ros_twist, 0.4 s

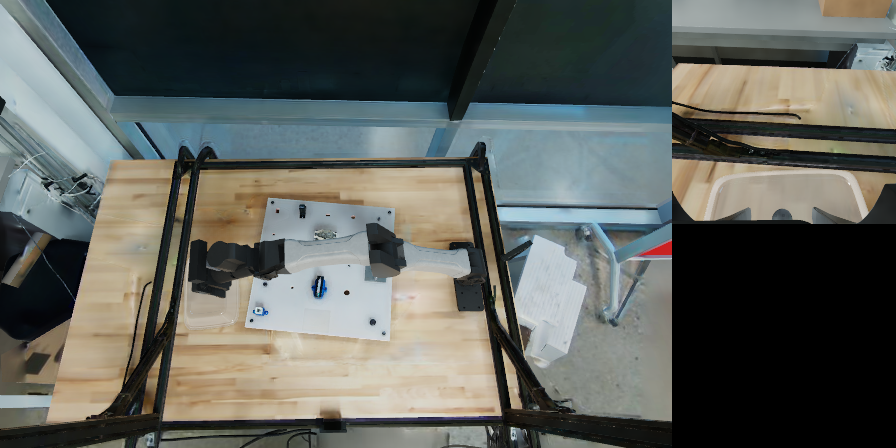R 703 31 102, 88 5 -47, 6 -100 0, 52. Camera 378 296 1078, -1 -40 -92, -100 2 1

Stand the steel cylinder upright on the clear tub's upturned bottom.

twist: {linear: {x: -0.163, y: -0.006, z: 0.151}, angular: {x: 0.01, y: -0.01, z: 0.00}}
gripper: {position: 0.072}
